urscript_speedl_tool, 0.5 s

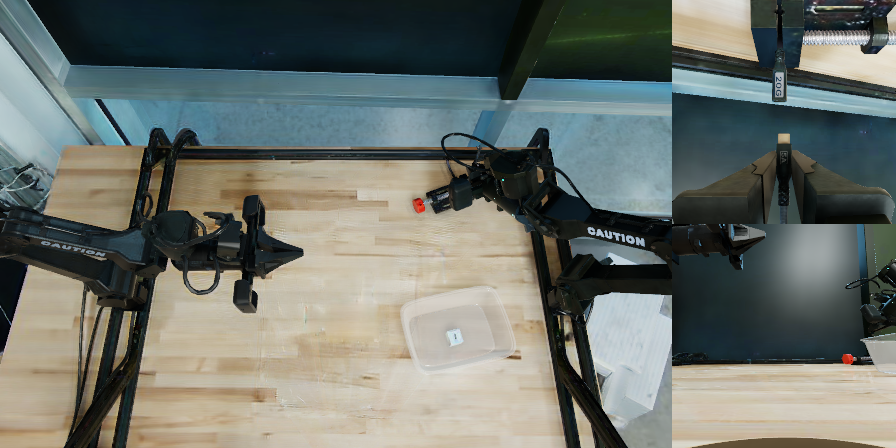R 291 911 558, -32 52 79, -92 1 -38, 10. Camera 1032, 0 91 42, 100 0 0

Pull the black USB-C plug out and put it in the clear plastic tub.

speedl(in_tool([0.030, 0.045, -0.093, -0.17, 0.32, -0.31]), a=5)
rq_move(255)
